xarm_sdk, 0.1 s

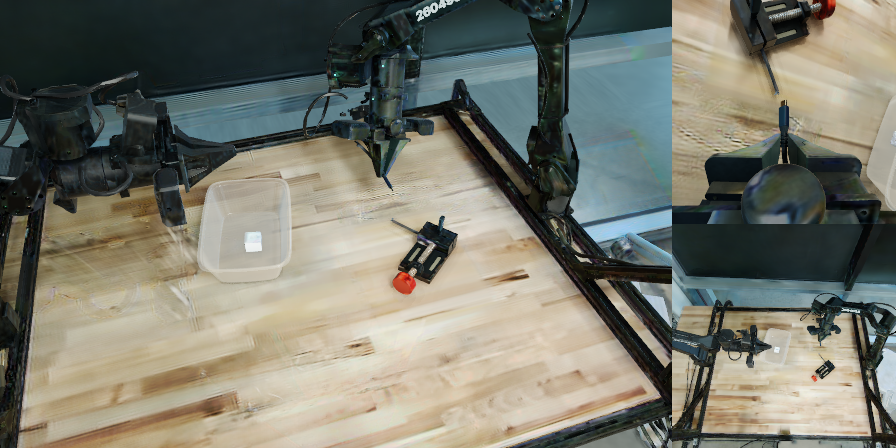R 273 -122 83, 17 43 -88, 93 23 29, 8. Camera 567 582 700, -20 -68 -70, -96 29 -1
arm.set_servo_cartesian([273.4, -121.6, 82.9, 161.6, -21.4, 110.6])
arm.set_gripper_position(80)

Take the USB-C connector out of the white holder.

arm.set_servo_cartesian([239.3, -126.8, 58.4, 172.1, -30.6, 92.0])
arm.set_gripper_position(0)
